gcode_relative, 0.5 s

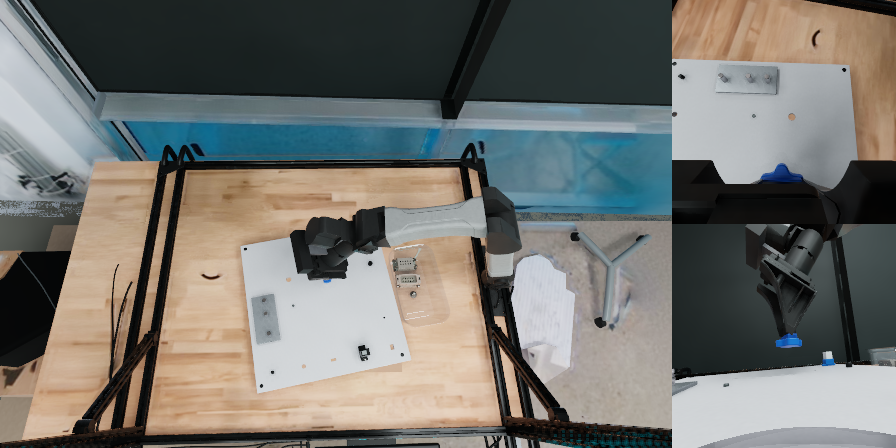R 454 -2 108, 52 11 -85, 22 -98 1, 45. Camera 451 302 1063, -2 -41 -91, -100 1 2

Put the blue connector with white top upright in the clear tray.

G91 G1 X-55.6 Y22.7 Z3.1 A-0.3 B-0.1 C1.3 S34.2
